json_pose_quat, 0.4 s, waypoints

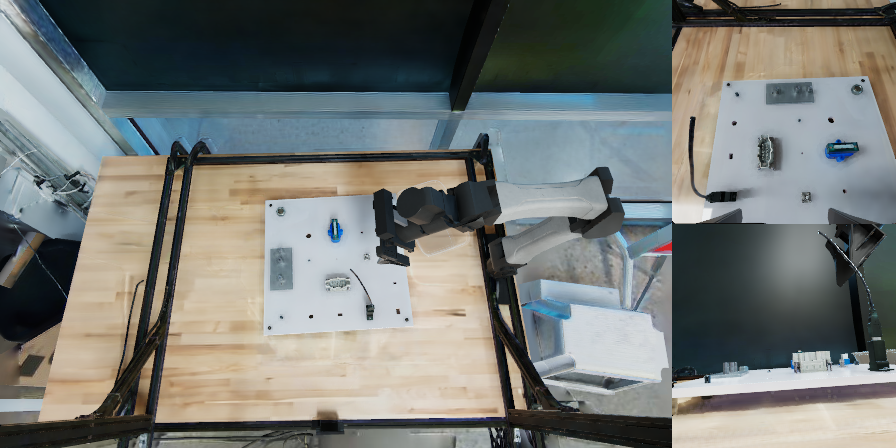R 334 6 222, 73 1 -69, 1 -100 -1, 74. Camera 432 317 1076, 0 -40 -92, -100 2 -1
{"arm": {"position": [0.334, 0.006, 0.222], "rotation": [0.007, -0.919, 0.000, -0.395], "gripper": 0.074}}

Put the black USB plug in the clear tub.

{"arm": {"position": [0.322, 0.033, 0.193], "rotation": [0.008, -0.901, -0.004, -0.433], "gripper": 0.059}}
